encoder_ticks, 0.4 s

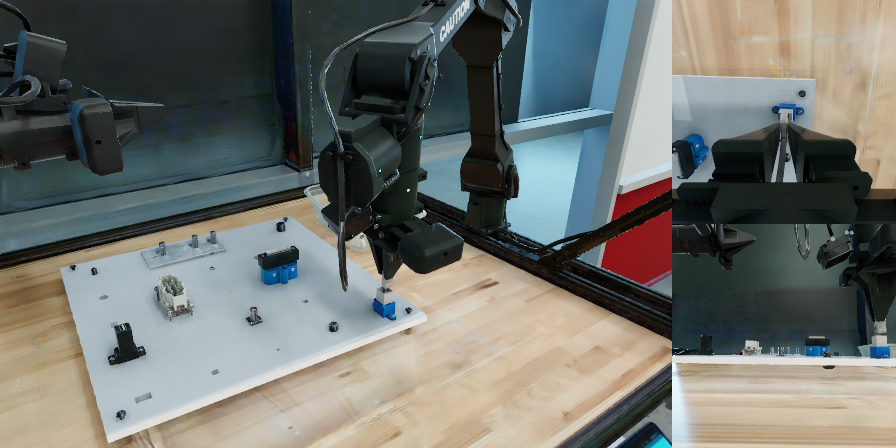R joints 23 114 91 -74 5 26, 324 121 95, -9 -13 -99, 4 99 -13, 8. Camera 699 557 402, -52 -76 -40, -83 56 0
2308,3347,3088,1202,2107,2341,8

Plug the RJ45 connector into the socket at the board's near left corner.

2307,3344,3066,1226,2108,2341,0
